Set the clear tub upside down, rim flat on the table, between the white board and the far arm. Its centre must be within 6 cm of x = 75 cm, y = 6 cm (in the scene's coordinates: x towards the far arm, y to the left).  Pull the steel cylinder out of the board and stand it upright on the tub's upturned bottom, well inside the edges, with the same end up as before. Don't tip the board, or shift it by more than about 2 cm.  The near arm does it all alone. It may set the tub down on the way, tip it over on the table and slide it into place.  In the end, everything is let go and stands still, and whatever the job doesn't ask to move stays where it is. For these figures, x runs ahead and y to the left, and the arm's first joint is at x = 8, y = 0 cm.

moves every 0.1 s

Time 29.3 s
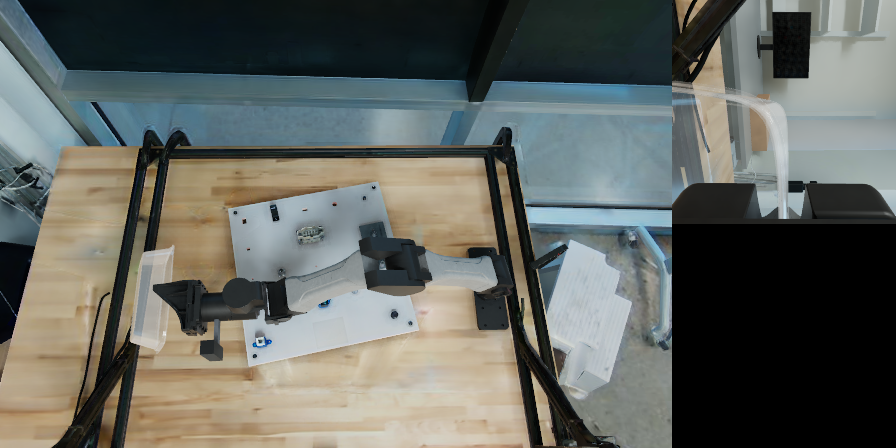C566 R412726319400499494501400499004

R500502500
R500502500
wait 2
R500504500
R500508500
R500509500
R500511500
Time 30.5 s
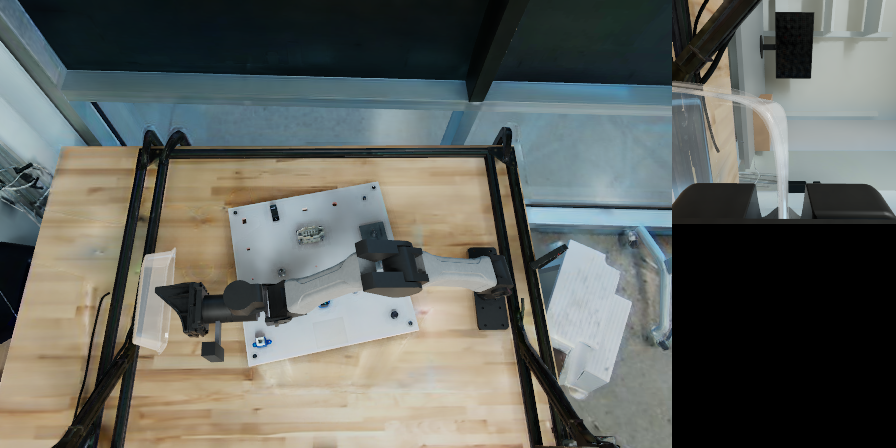C566 R411730319400500494500400499004

R501510501
R501513501
R501514500
R502512500
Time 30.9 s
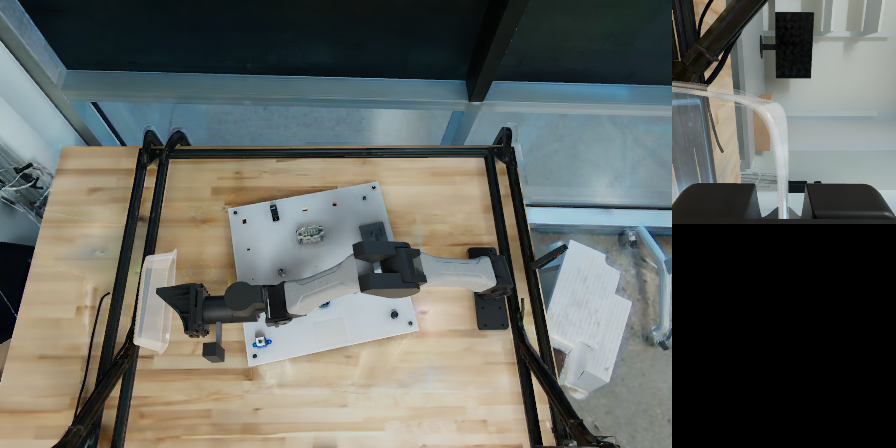C566 R411733320400499494501400499004

R502512500
R502514500
R502514500
R502516500
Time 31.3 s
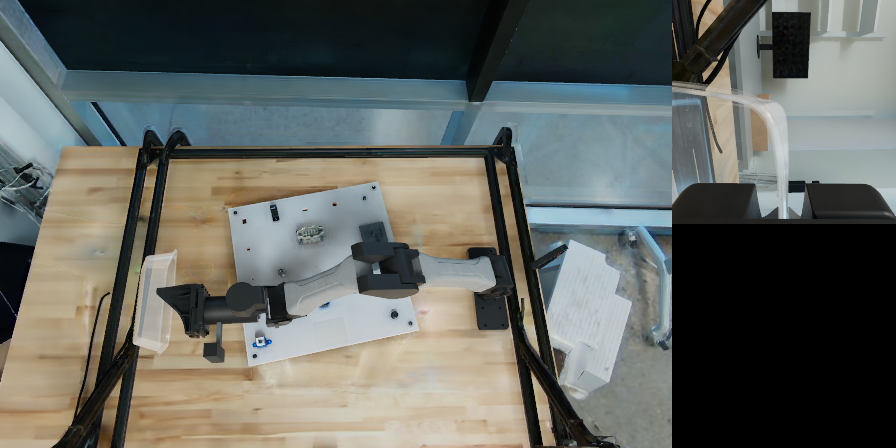C566 R411733320400497494503400499004

R502519500
R502519500
R502522500500500497496
R502525500500500496496
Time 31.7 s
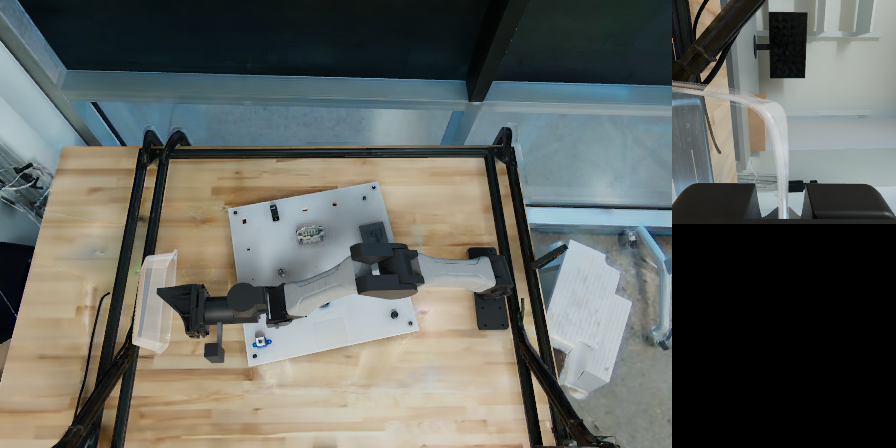C566 R411733320400495494505400499004

R502524500500500495496
R501527500500500495496
R501529500500500494496
R501529500501500494496
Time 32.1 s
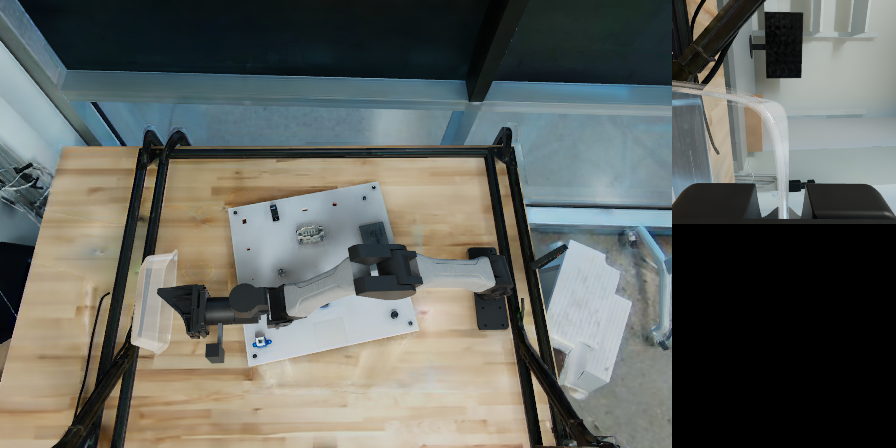C566 R411734320400493494507400499004

R501531500501500493496
R500500500500500500496
hold
hold
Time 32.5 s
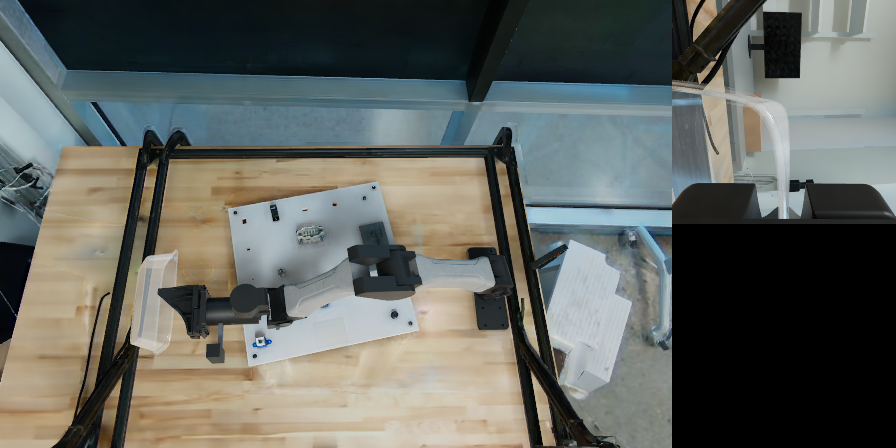C566 R411734320400492494508400499004

hold
R503500500
R506500500499500500496
R509504500499500499514
R513508501499500497505
R514512501500500490515
R514509500500500485500
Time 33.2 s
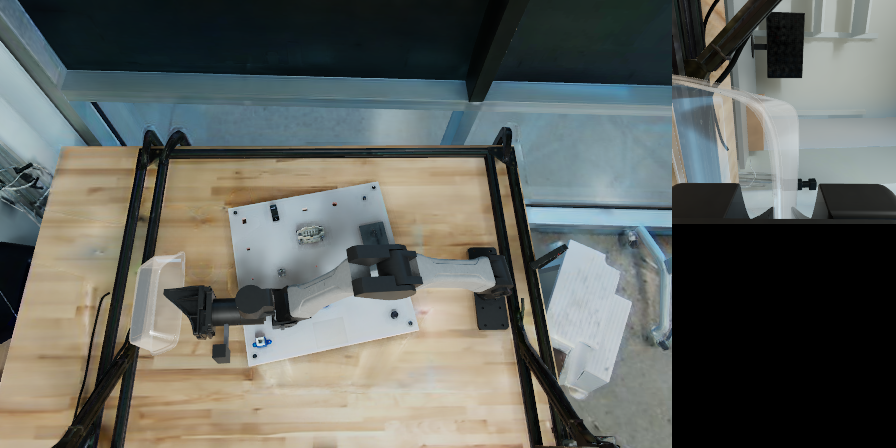C566 R414738320400495494506400498018

R514508500501500481518
R514505500500500480510
R514508499500499479518
R514508497500498479511
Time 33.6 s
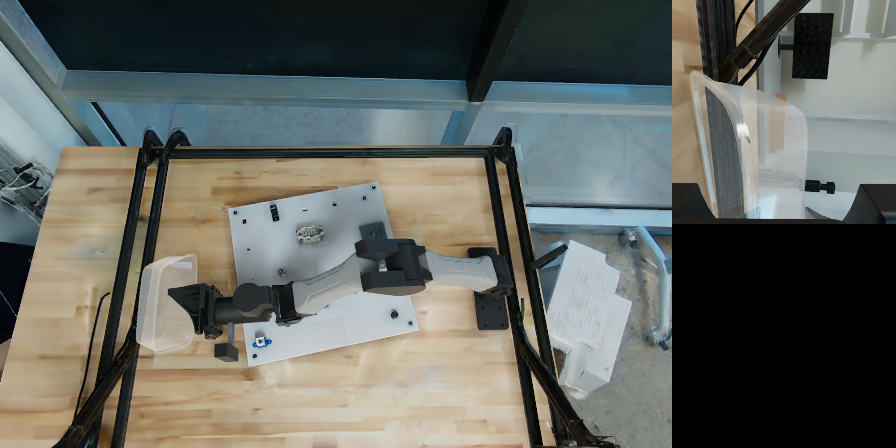C566 R416740320401510494490401496041

R514505495499494479517
R514501495497489479509
R514497496496487480516
R514496499495486480509
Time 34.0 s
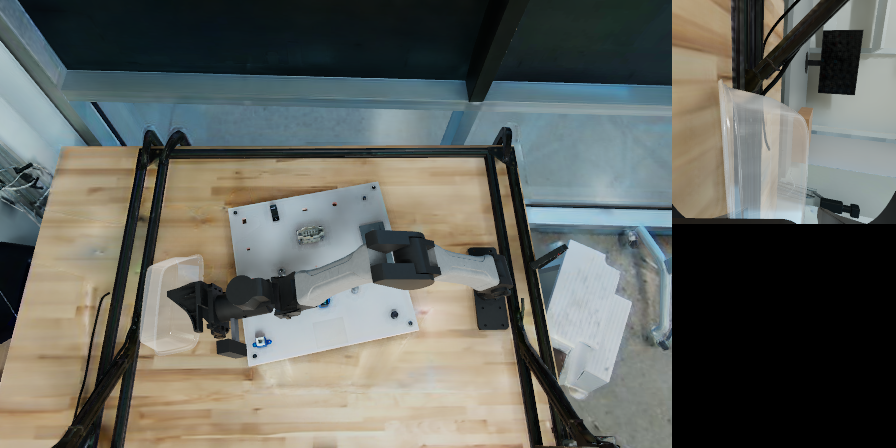C566 R418741319405526485475403495063

R515498499494486480514
R516499496493485480507
R516498494493484481505
R517494493492484483500
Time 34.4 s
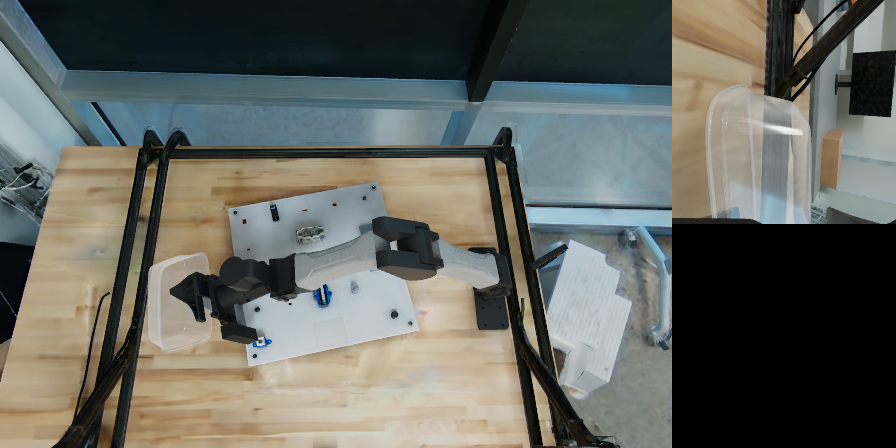C566 R419746321412540473460409495074

R518491494493486485500
R519490495494488486500
R519489494495490488500
R519488495496492490500
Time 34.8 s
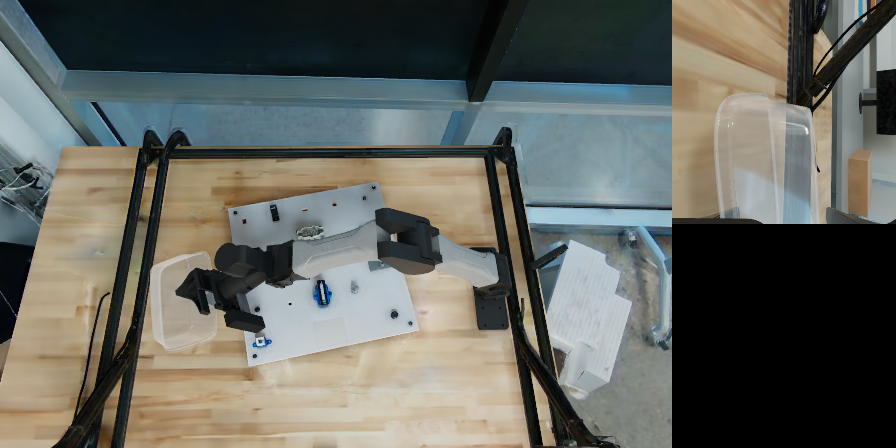C566 R422750321423550460447415496074

R518487496497494491500
R518485497498495493500
R517482498499497495500
R517481499500498496500
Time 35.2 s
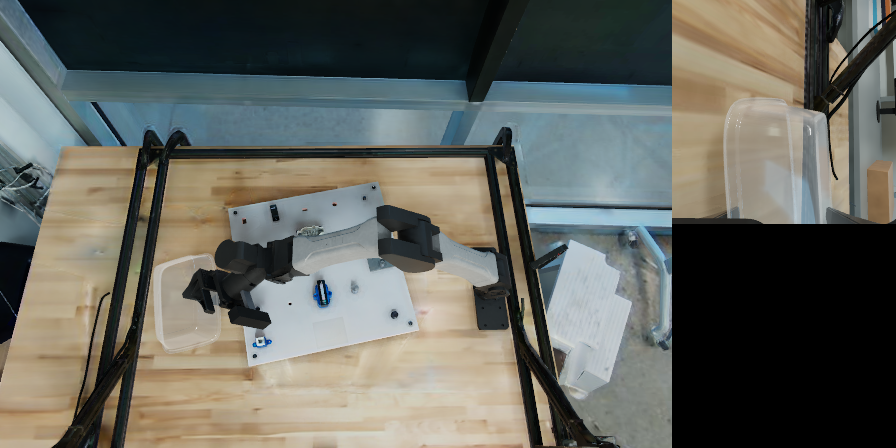C566 R425753321429555456441419495074

R519481499500499497500
R522483499
R524484500
R523483501
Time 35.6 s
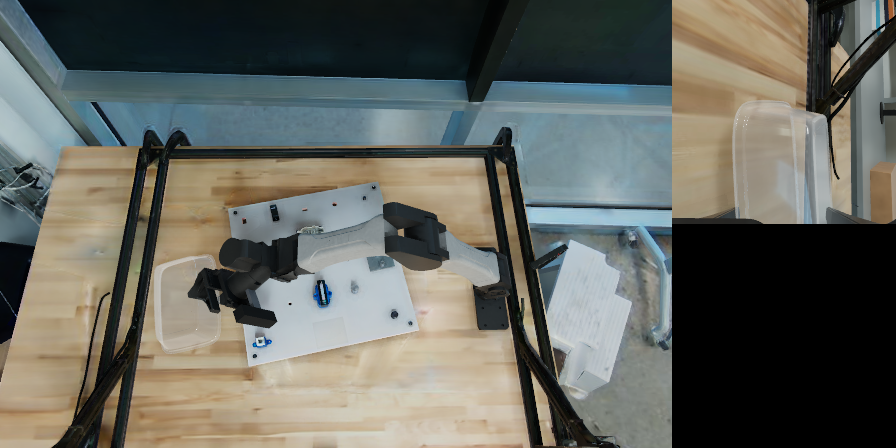C566 R429751321430556456439421495074

R522476501500500501500
R522471501
R524467501
R524464501500500504500
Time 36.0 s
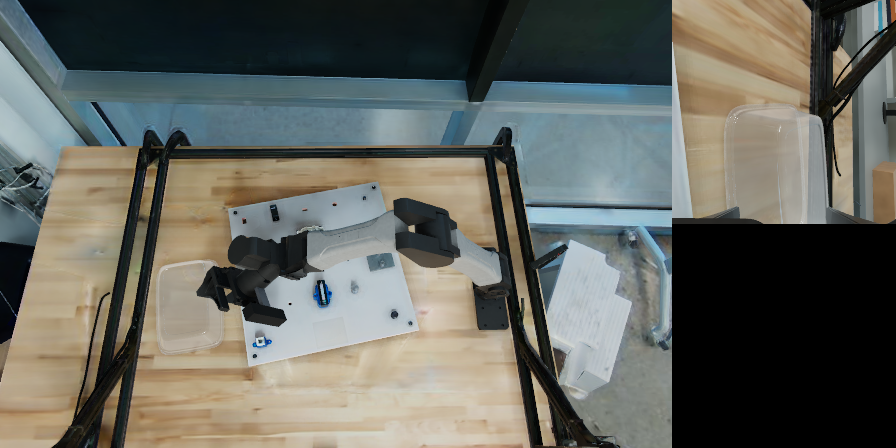C566 R435748321431557456438421495074

R524472501500500502500
R521482501
R515488501
R512492501
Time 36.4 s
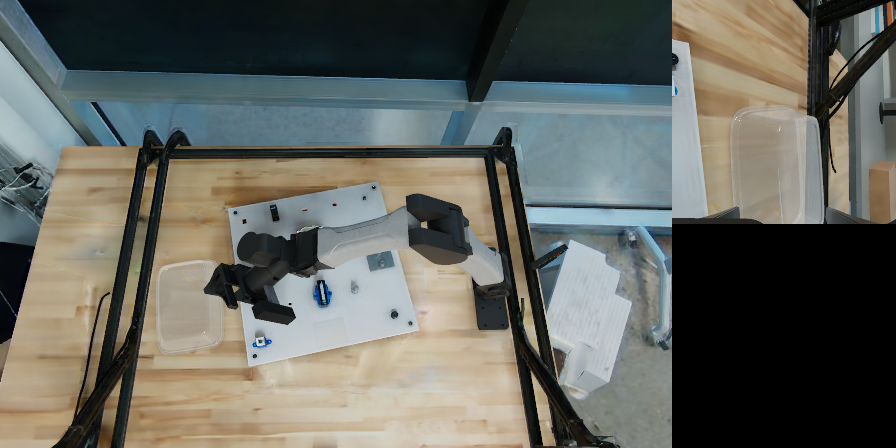C566 R439746322431557456438421495074

R509490501
R507487500
R507486500
R505487500
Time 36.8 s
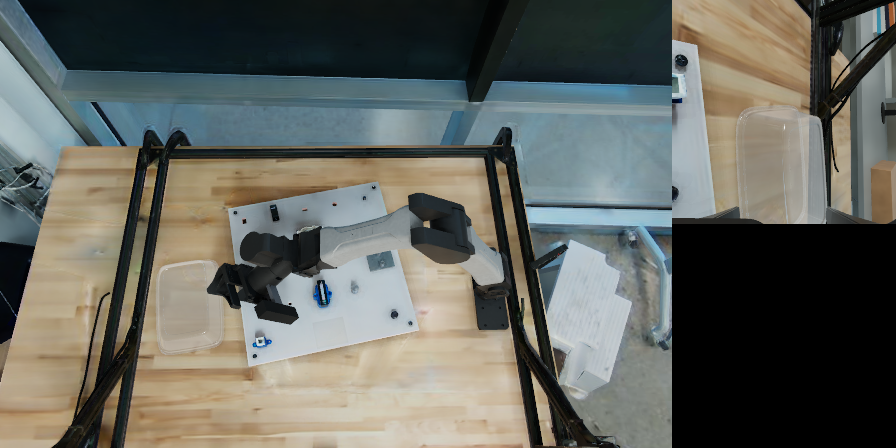C566 R440745322431557456438421495074

R503488500
R501494500
hold
R502506500
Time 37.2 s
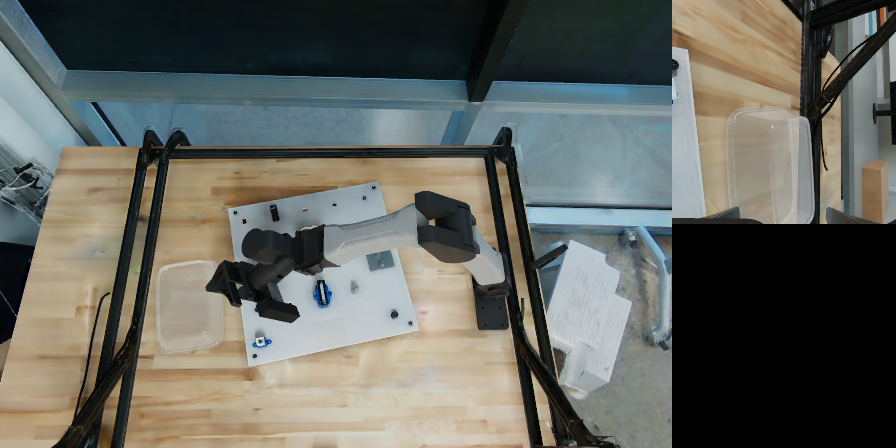C566 R440741322429555456441420495074

R502506500
R501504500
R500502500
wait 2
R503490500498502499500
R507479501496504499500
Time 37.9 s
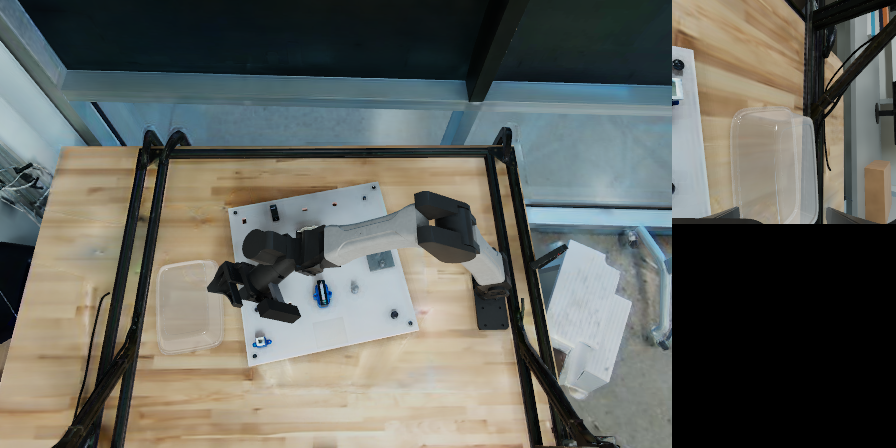C566 R441743322430556456440420495074

R518474502492510495500
R529471503487515491500
R541479504482521486500
R547490505479526483500
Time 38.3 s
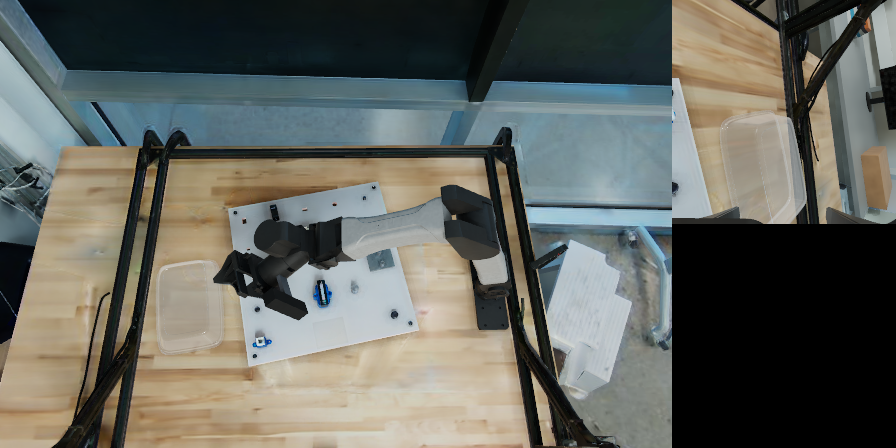C566 R446732322427552456439421508074

R551505507476529481500
R552514507475530480500
R551516505473531482494
R548512504473531485494
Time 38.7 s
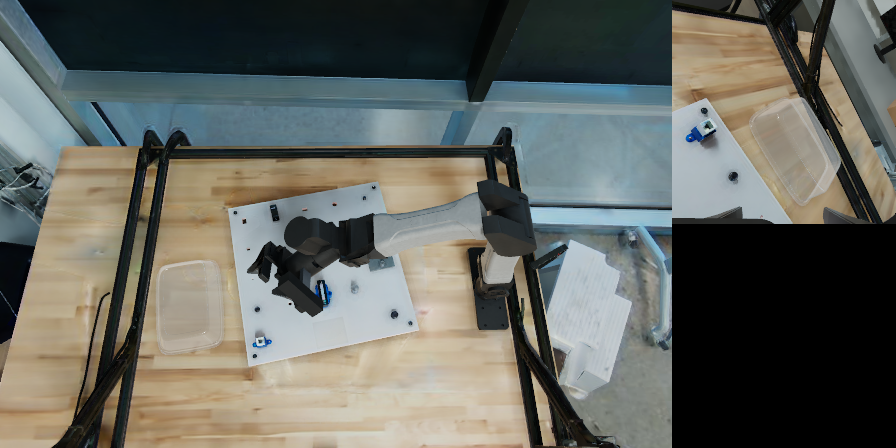C566 R465733325425555464434439545068

R547506503472531489493
R545501502472532492500
R546498502472532495491
R546498502472531496500
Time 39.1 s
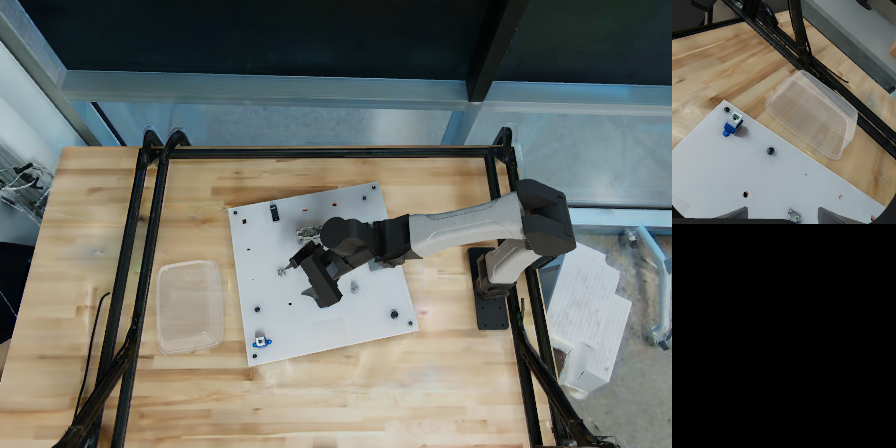C566 R483735327421555472447461575056

R549501503472531498490
R550504503472531498500
R553513504473530499489
R553519505474528500500
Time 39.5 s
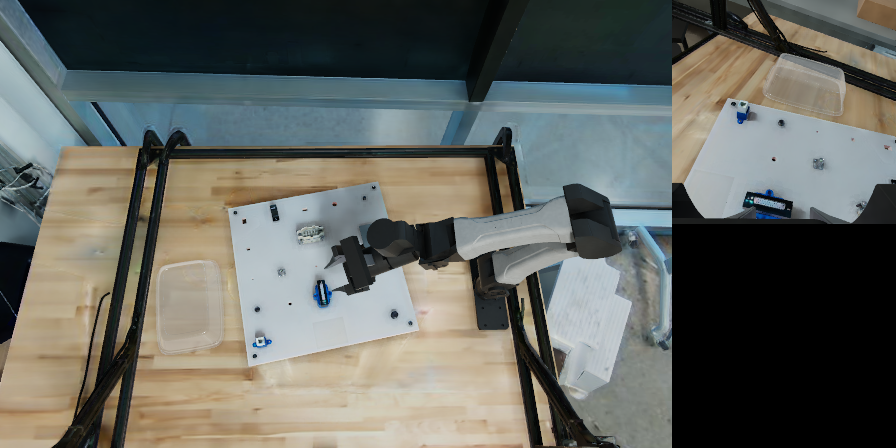C566 R502737327415550481469483594042

R553526504478523501494
R550529504482519502500
R536523503488514502500
R523516503492511502500
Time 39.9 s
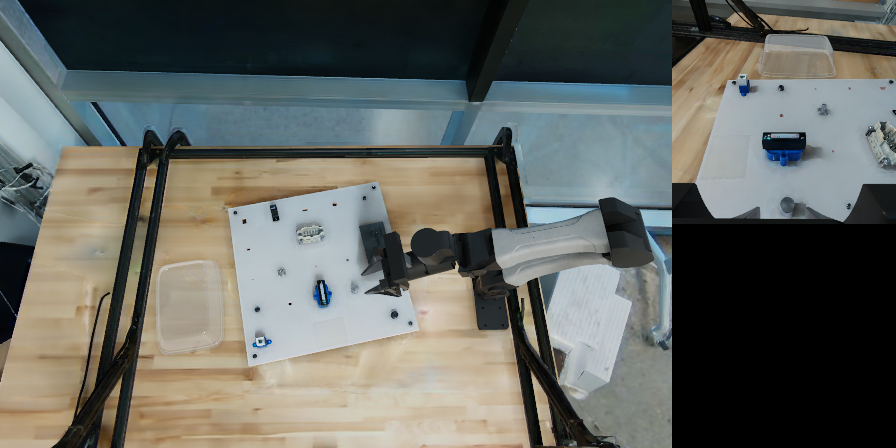C566 R519746328412546487484497599038

R508506503495508501500
R502503502497506500500
R499502502498504500500
R499502502499504499500
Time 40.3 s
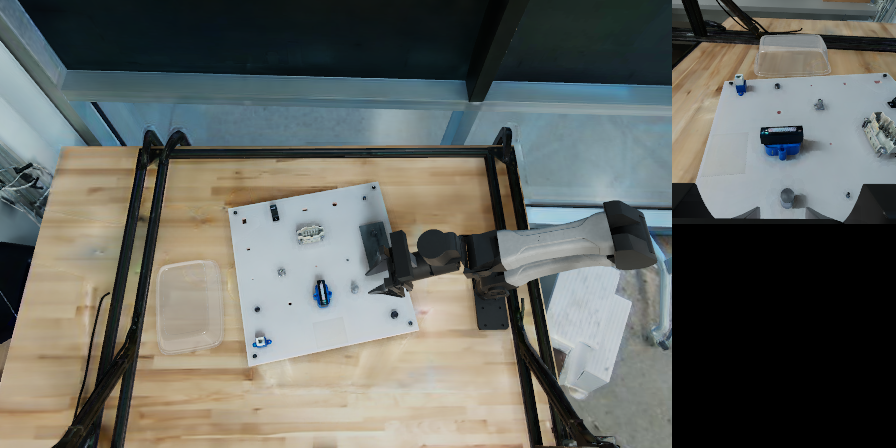C566 R520747328411545488486500599038

R499503501499504499500
R500503501499504499500
R500503501499503499500
R500503501
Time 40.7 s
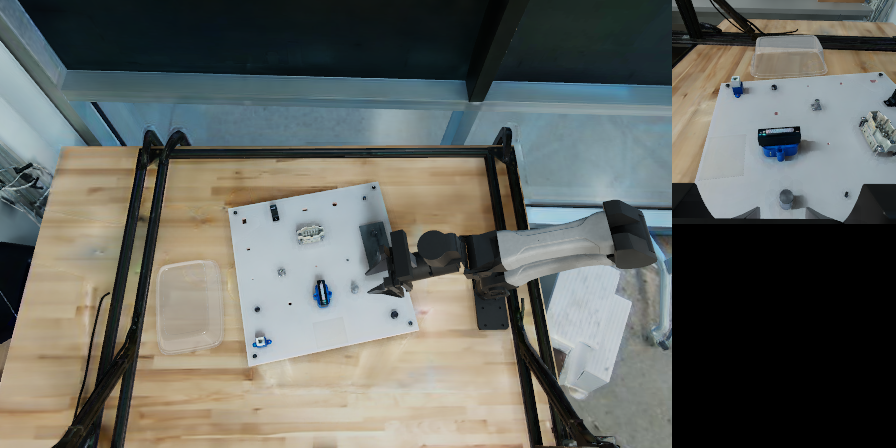C566 R520747328411544490489500599038

R500503500
R501503500
R501503499
hold
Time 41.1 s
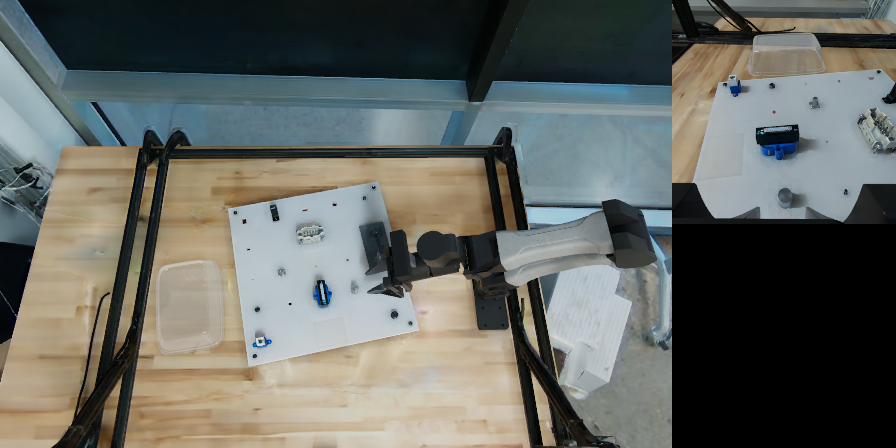C566 R520747328411545491490501600038

hold
hold
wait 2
R492504500
R485508500
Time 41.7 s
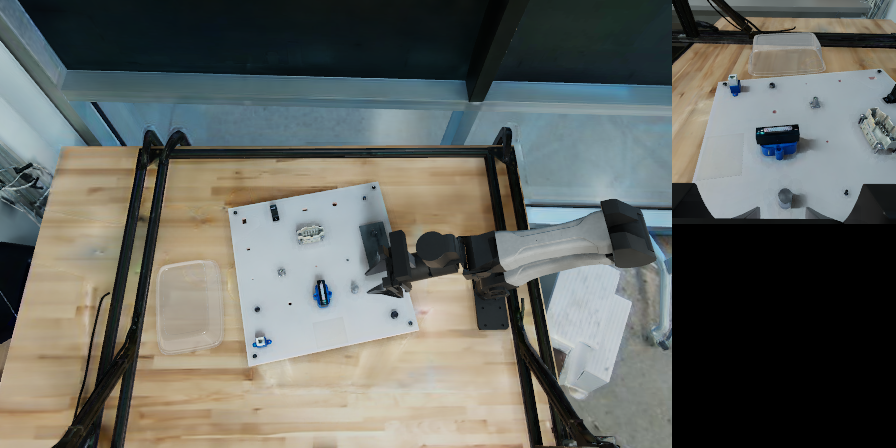C566 R519748328411545491490501600038

R478516500500499501496
R474521500
R478517500500499504494
R480507500500499507500
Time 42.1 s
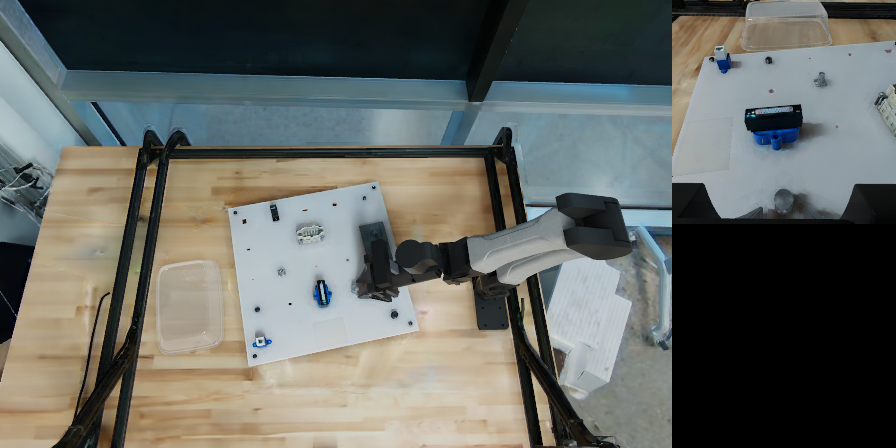C566 R515759328415551491490501600032

R483494500500499509500
R490494500500499506500
R500500500500500500500
hold
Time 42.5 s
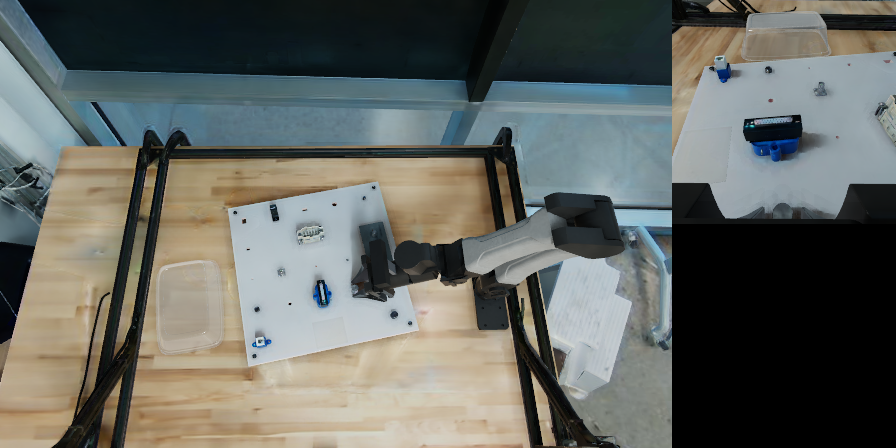C566 R513759328413548491490501600031

R501501500
hold
R499498500500500501500
R497496501500500503500
R497496501
R497496501
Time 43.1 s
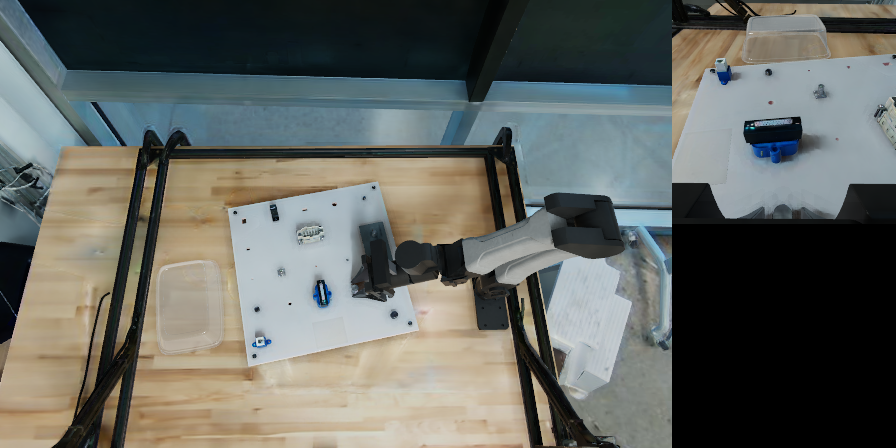C566 R513759328412547491490501600031

R498497501
R498498501
R499499501
hold
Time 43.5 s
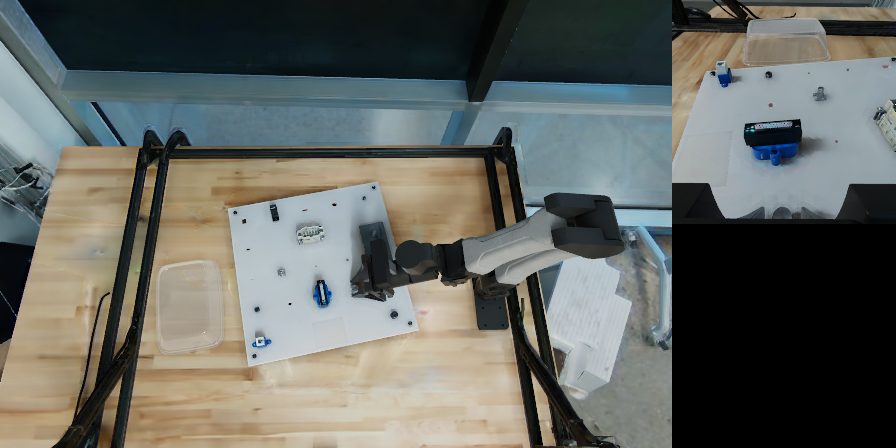C566 R512758328412546491490501600031

hold
hold
hold
R499500500500500500469
R500500500500499500469
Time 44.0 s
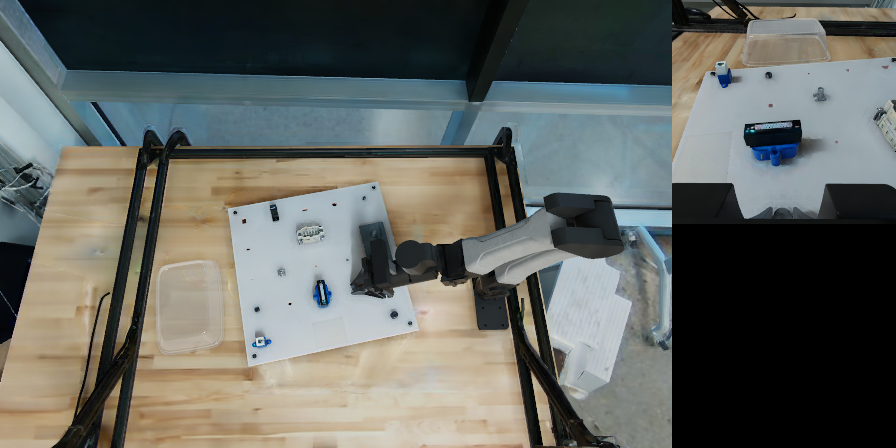C566 R512758328412546491490501600015

R500499500500499500483
R500499500500500500487
R500499500500500500487
R500499500500500500487
R500495500501499499490
R501491500
R501483500
